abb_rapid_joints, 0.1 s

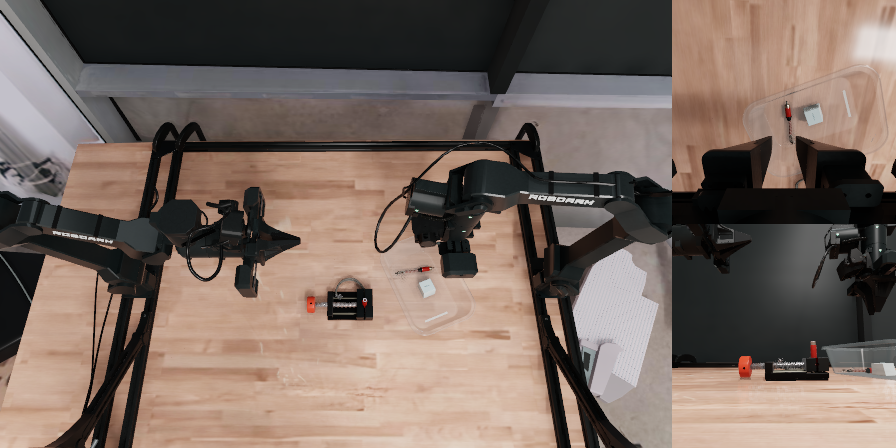R joints -10 85 71 -74 -1 -12, 252 -44 148, 4 -1 -100, -4 100 -1, 24. Camera 457 316 1024, 2 -42 -91, -100 -1 -1
MoveAbsJ [-10.4,84.9,71.3,-74.3,-0.5,-12.4], vmax, fine, tool0;
g_MoveTo 23.9;

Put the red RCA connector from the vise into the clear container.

Stop;
